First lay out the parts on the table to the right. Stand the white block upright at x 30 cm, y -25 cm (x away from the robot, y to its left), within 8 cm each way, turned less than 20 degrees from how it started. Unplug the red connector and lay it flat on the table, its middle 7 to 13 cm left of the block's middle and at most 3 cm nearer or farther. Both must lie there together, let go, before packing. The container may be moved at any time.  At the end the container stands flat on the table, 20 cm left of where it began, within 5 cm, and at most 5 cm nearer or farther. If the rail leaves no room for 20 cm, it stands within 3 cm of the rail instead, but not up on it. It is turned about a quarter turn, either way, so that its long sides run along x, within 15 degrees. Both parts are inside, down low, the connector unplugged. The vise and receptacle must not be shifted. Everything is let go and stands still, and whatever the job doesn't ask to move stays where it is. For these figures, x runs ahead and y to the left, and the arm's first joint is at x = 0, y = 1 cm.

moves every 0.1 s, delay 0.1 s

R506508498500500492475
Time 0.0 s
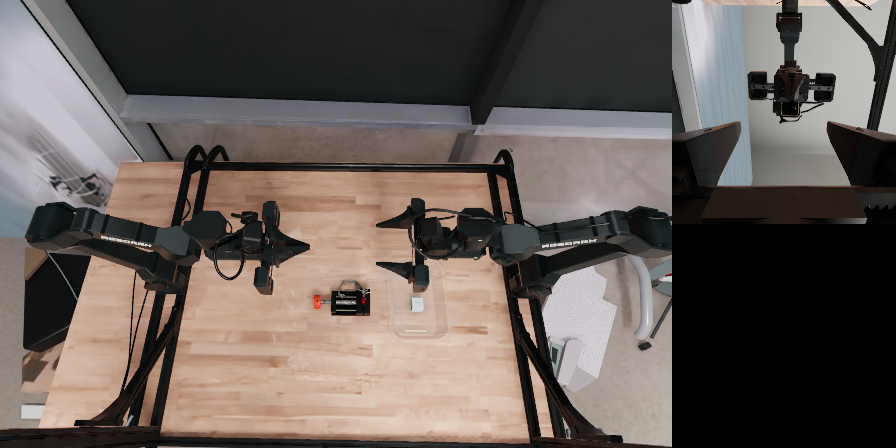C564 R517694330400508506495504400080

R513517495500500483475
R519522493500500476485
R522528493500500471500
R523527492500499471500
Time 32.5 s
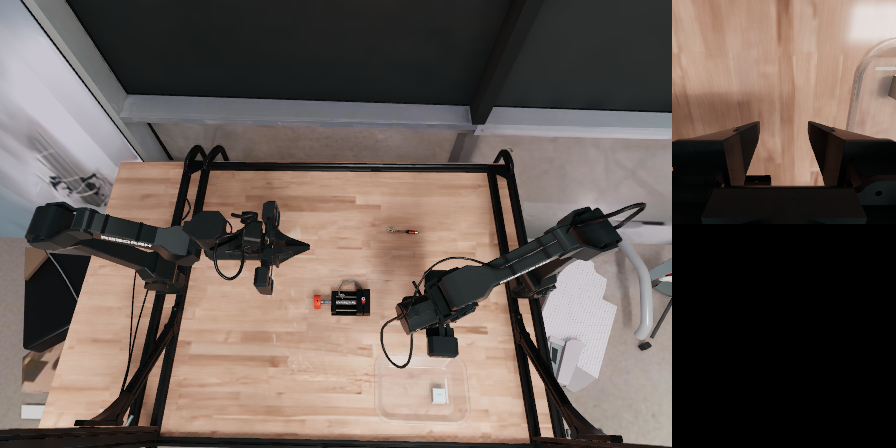C564 R554743305502600501499501400044

R493504568
R493504568
R492503568
R493504568501501500500
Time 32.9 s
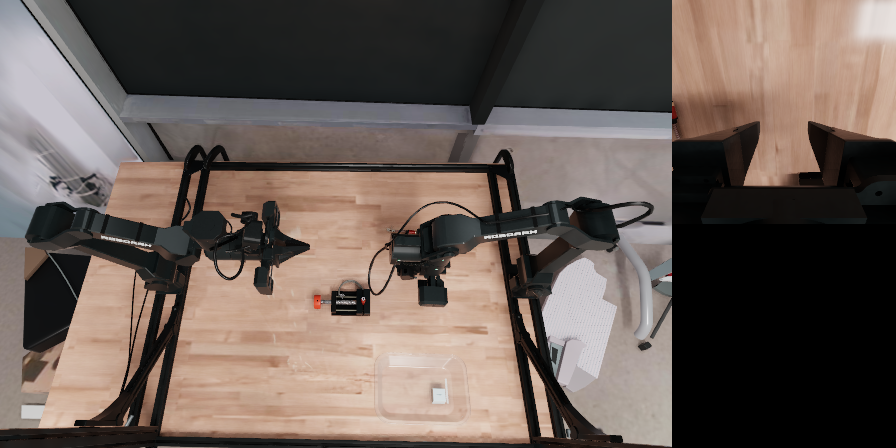C564 R552745332501600501498501400044

R492504568
R492504568
R494514558
R495525547
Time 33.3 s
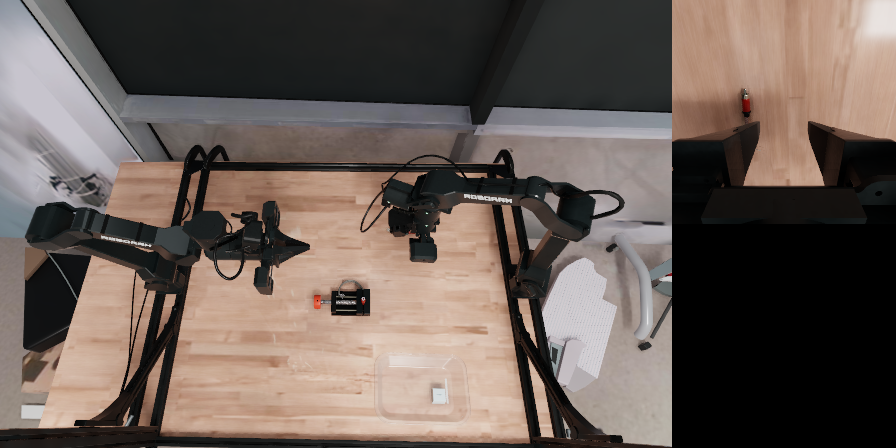C564 R550747358501600501497501400044

R497528525
R499526509
R500515500
R500505500
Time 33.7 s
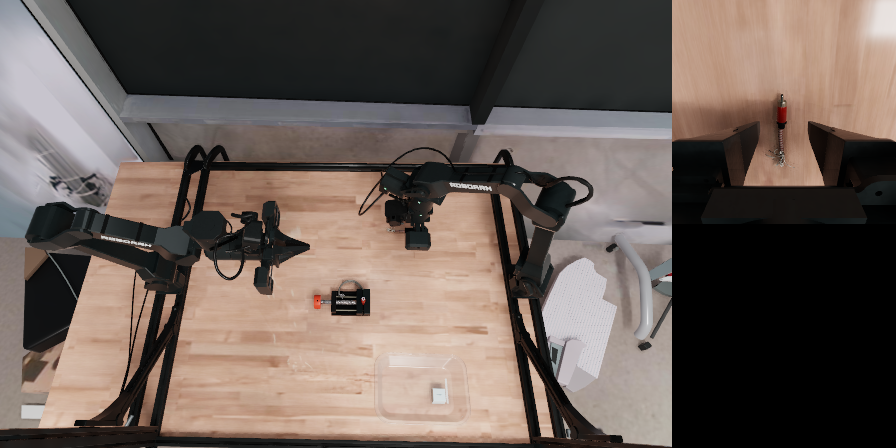C564 R549758367501600501497501400044

hold
hold
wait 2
R498507501501500501500
R498513501
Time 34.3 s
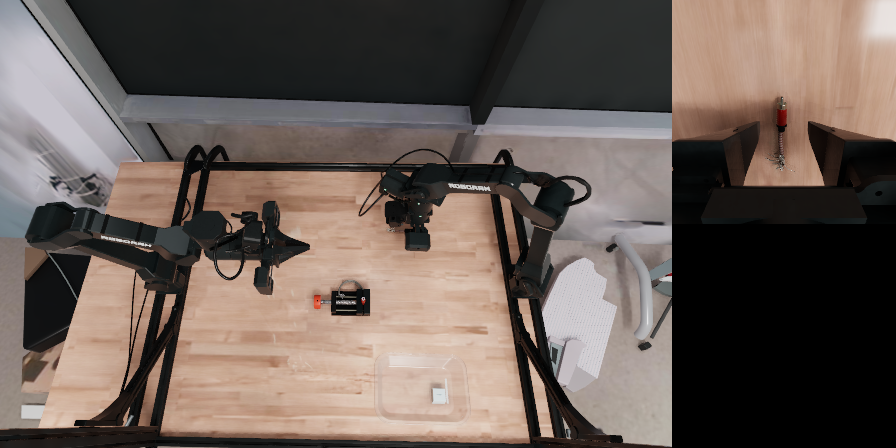C564 R549758367501600501497501400044

R499515500
R500513499
R500507500500500500460
R500503500500500500460
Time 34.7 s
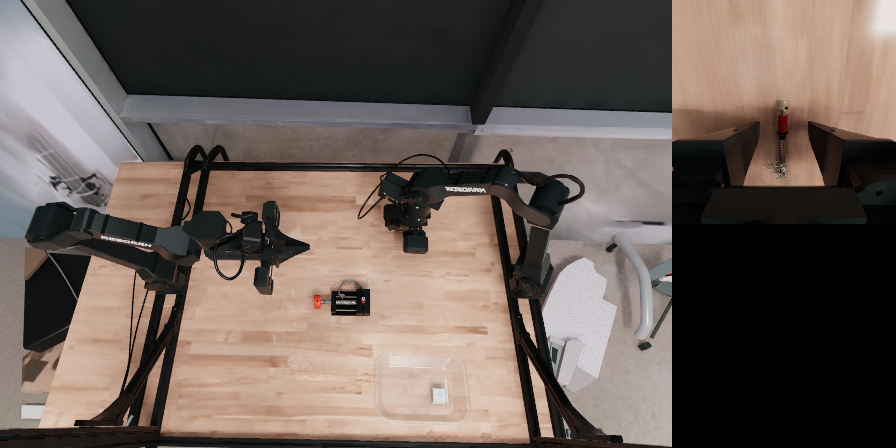C564 R549763367500600502497502400038

R501500500500500500469
R501500500500500500489
R501501499500500500491
R501501499500500500491
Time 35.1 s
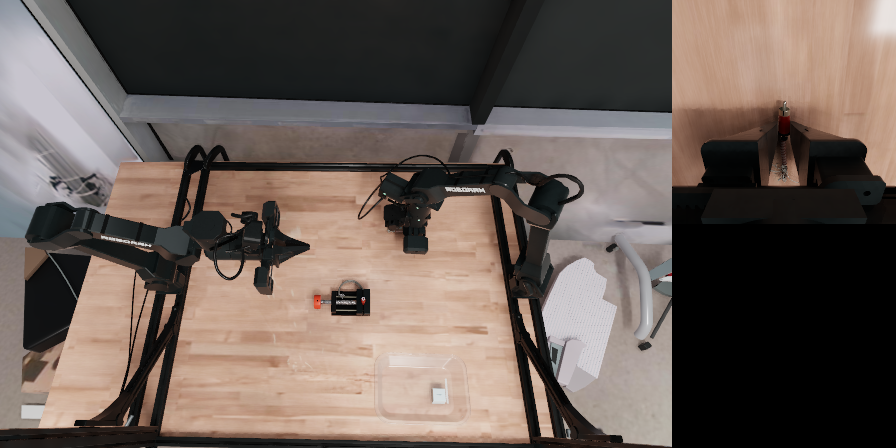C564 R549763367500600502497502400010

R500500499500500500491
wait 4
R500489500
R500478501
R499462493
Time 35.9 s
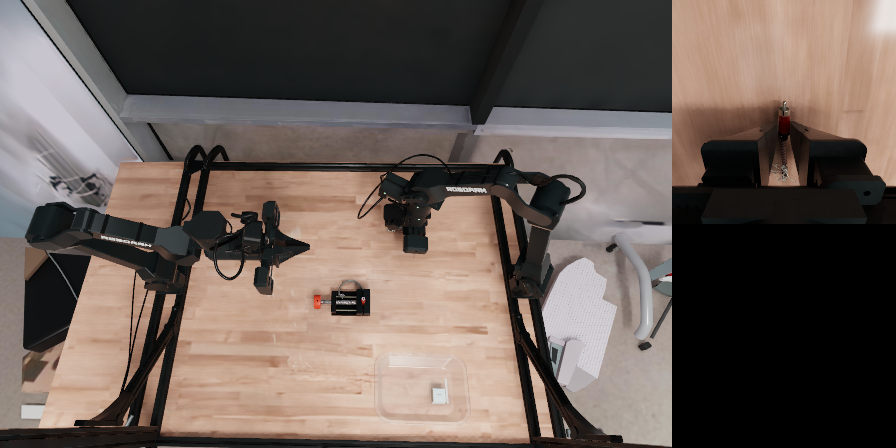C564 R549761368500600502497502400010

R500453484
R500466462499499499491
R499482445
R499493435
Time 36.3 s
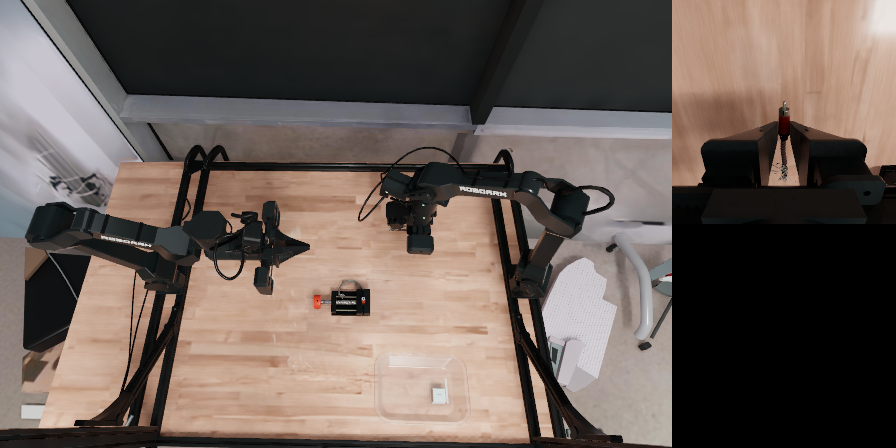C564 R548747357501600502497502400010

R499494435
R499495436
R500495436499500500491
R499495436
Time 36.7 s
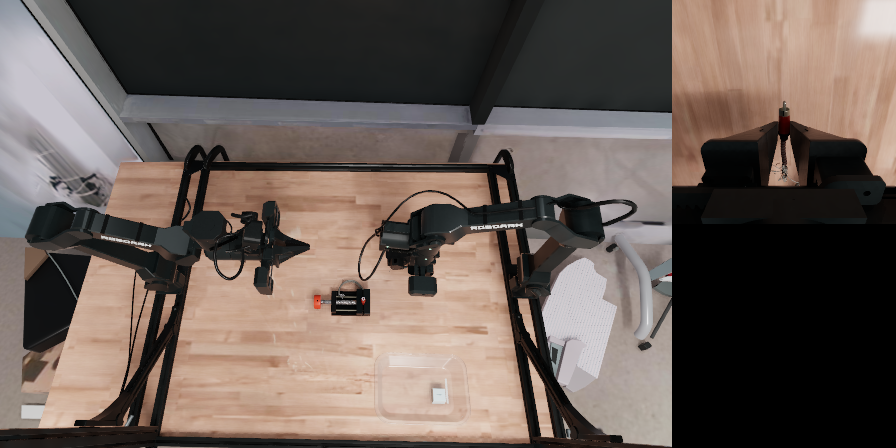C564 R547744331501600502498502400010

R499494435
R499494435
R499495436
R499495436499501500491
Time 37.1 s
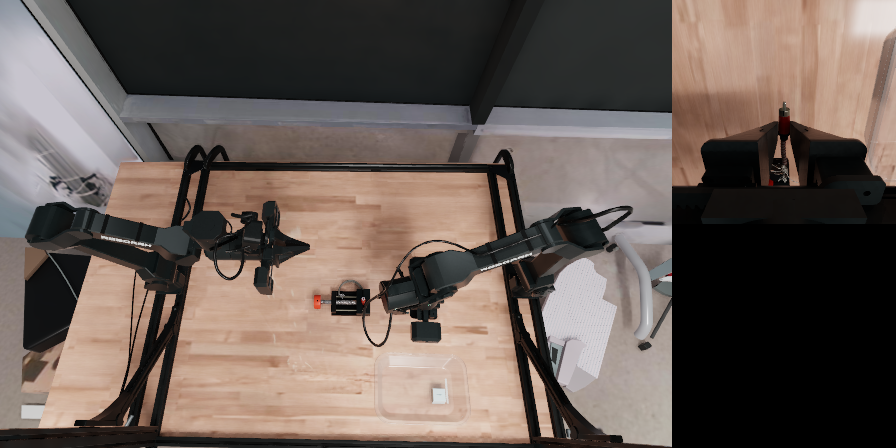C564 R546742306500600502498502400010

R499495436
R499495436
R499494436499500500491
R499507448
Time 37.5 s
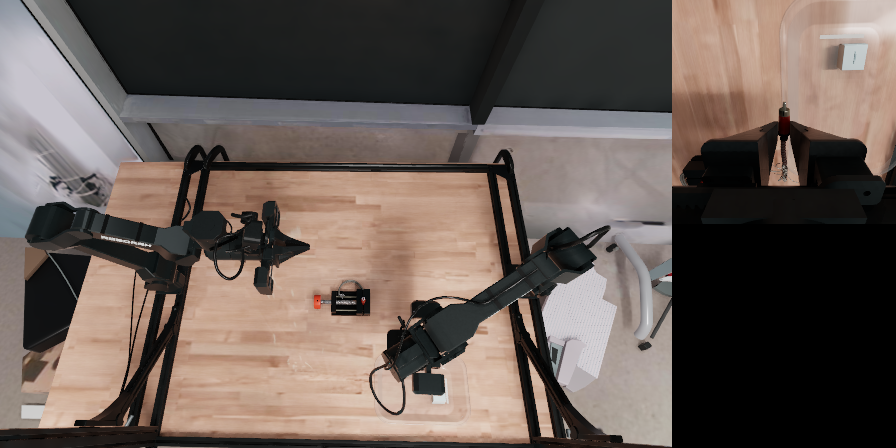C564 R544741280500600502498502400010

R499519459
R499532480
R500539492
R500538500
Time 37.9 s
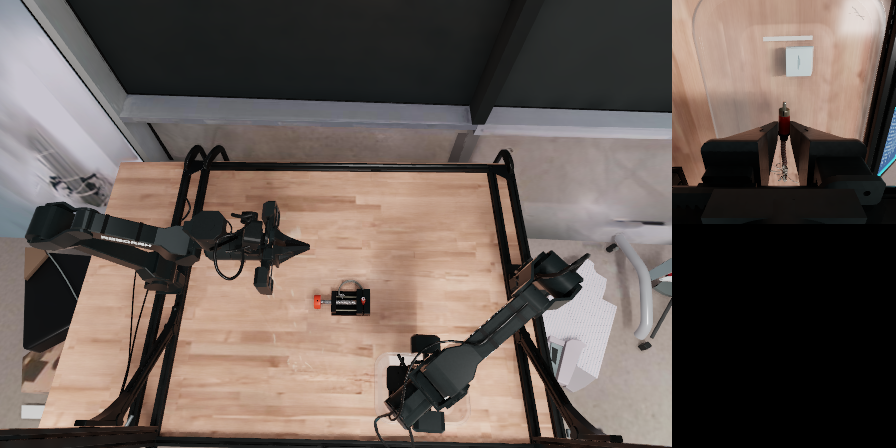C564 R544749266500600502498502400010

R500534500
R499523500
R500516500
R499506499
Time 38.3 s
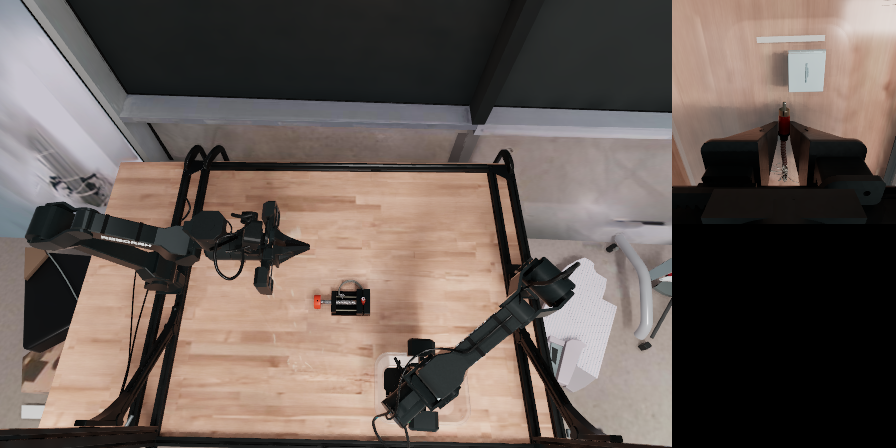C564 R544761267500600502497502400010

R500502500
R500500500500500500519
R500500500500500500519
R500500500500500500516
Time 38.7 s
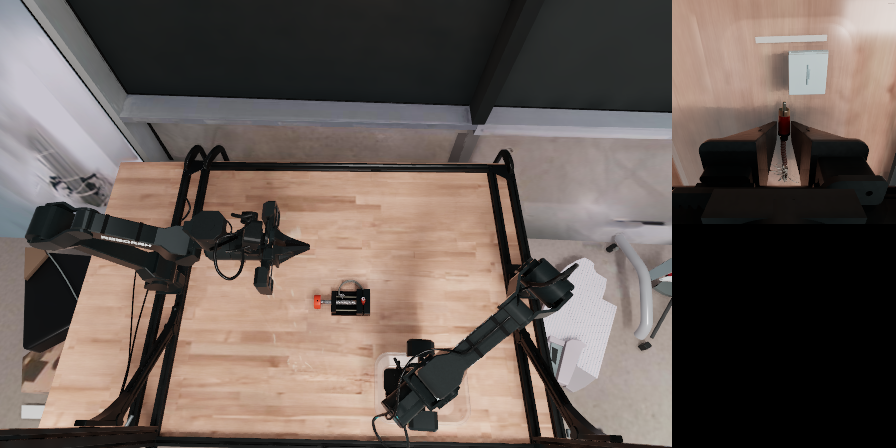C564 R544763267500600502497502400019

hold
hold
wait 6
R500490500
R500480500
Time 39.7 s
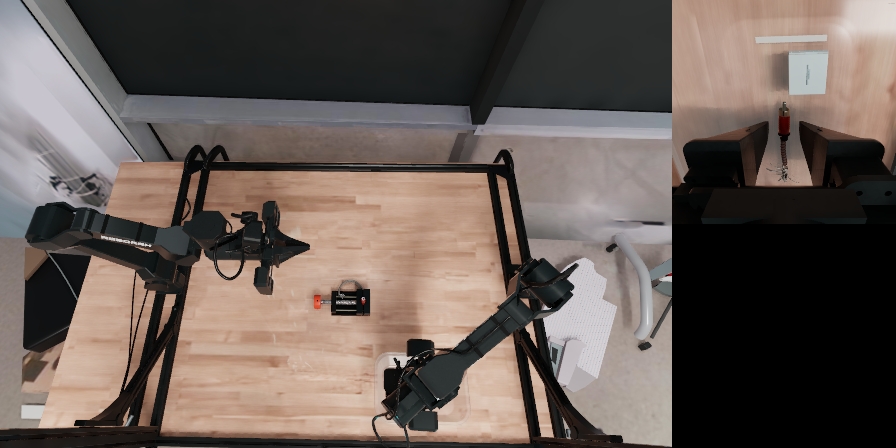C564 R544762267500600501497501400028

R499463501
R500452503
R498449518
R496451531
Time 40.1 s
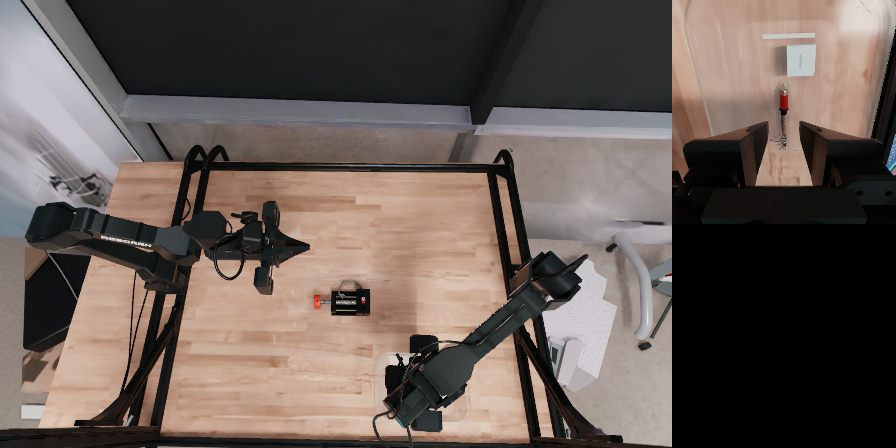C564 R544747268500600501497501400028

R495464539
R495473540
R497483532
R498488522
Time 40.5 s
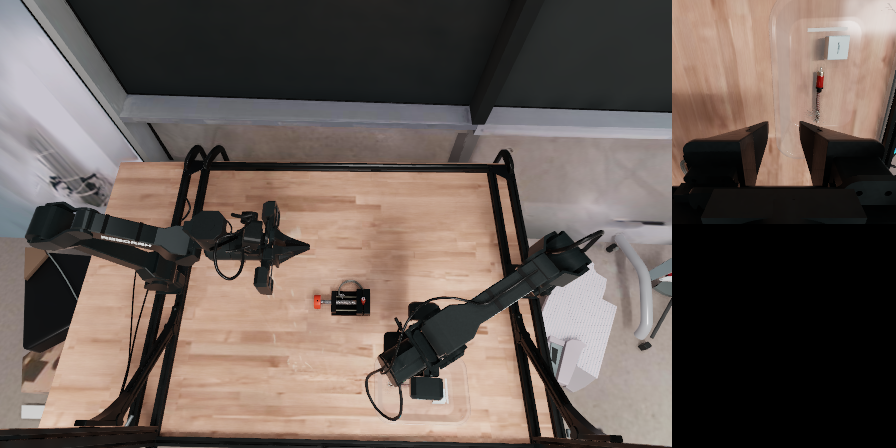C564 R542733282500600501497501400028

R500494510
R500498503
hold
hold
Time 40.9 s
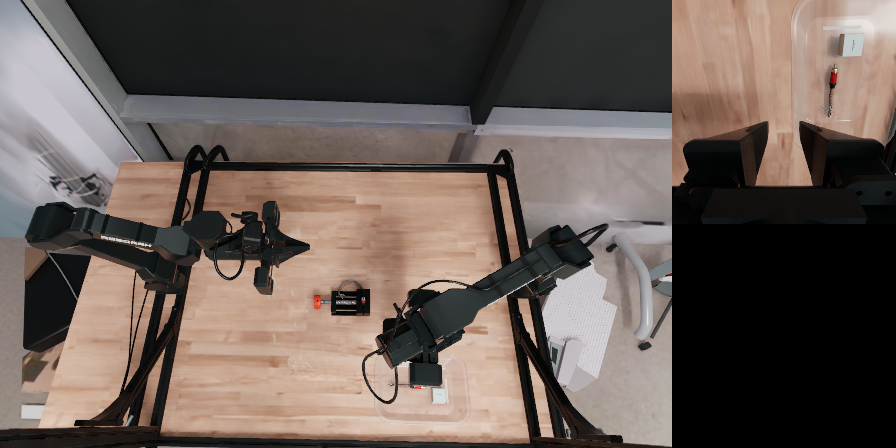C564 R542731286501600501497501400028

hold
hold
hold
hold
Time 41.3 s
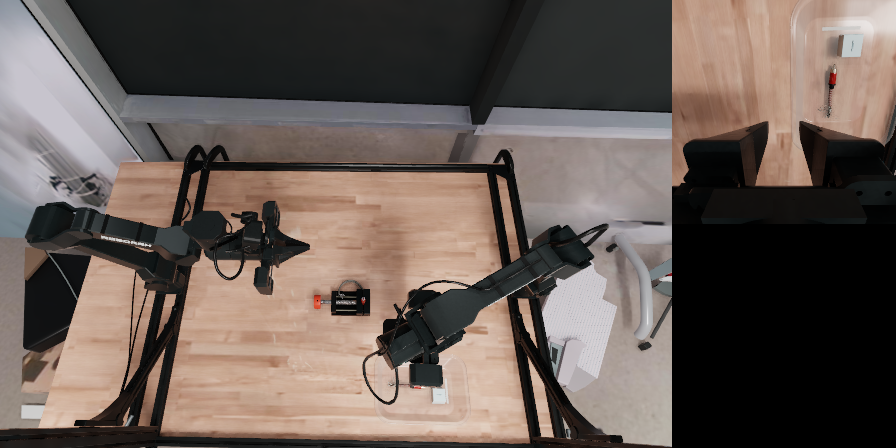C564 R542731286501600501497501400028

hold
hold
hold
hold
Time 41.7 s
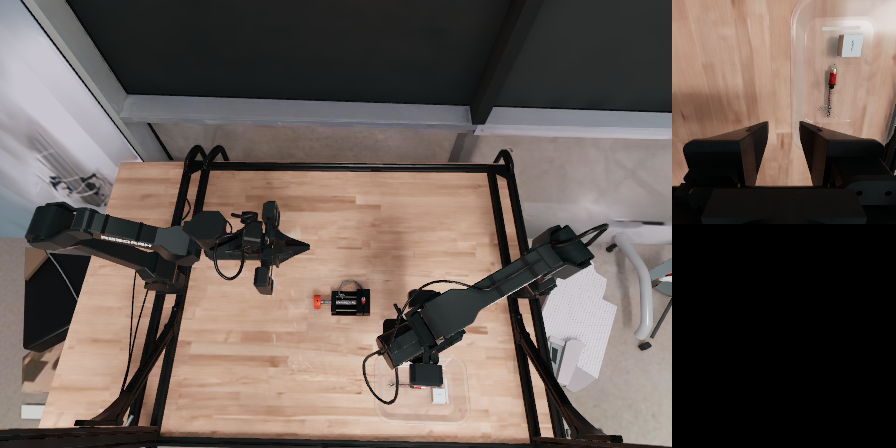C564 R542731286501600501497501400028

hold
hold
hold
hold
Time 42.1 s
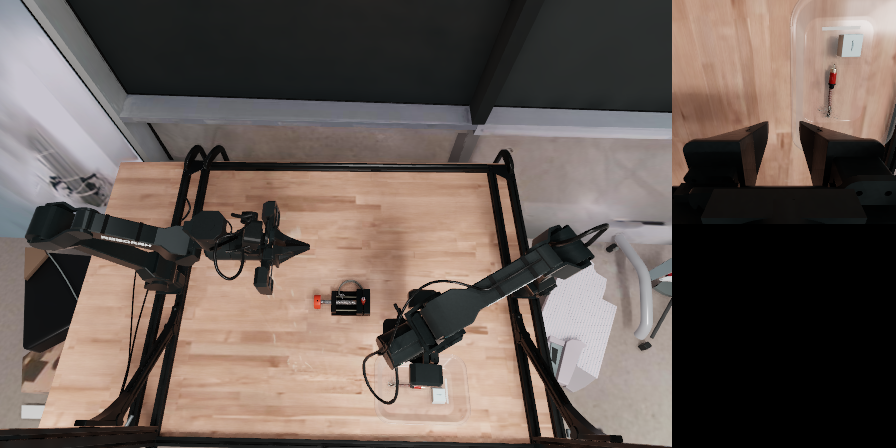C564 R542731286500600501497501400028

done
